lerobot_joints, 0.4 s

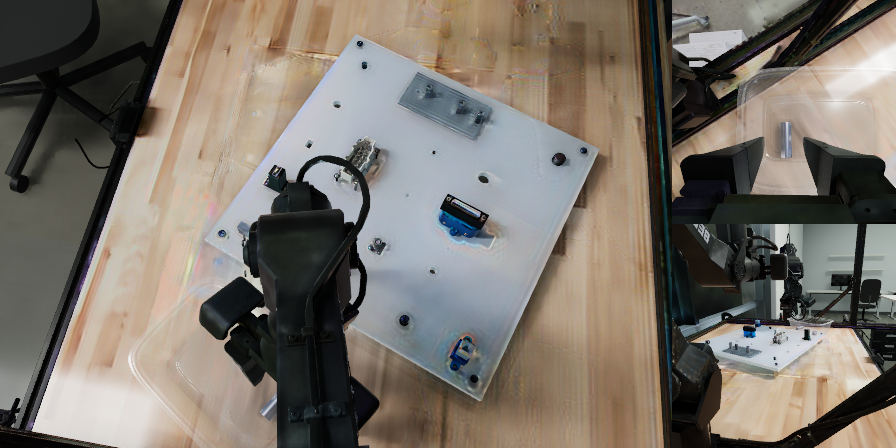R joints 16 77 46 -76 -16 46, 115 83 88, -34 19 -92, 53 85 -3, 39. Camera 50 10 708, 39 6 -92, 17 -99 1
{"j1.pos": 16.0, "j2.pos": 76.9, "j3.pos": 46.2, "j4.pos": -75.9, "j5.pos": -15.9, "j6.pos": 46.3, "grip.pos": 49}

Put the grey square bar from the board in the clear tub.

{"j1.pos": 16.0, "j2.pos": 76.9, "j3.pos": 46.2, "j4.pos": -75.4, "j5.pos": -15.9, "j6.pos": 46.3, "grip.pos": 51}
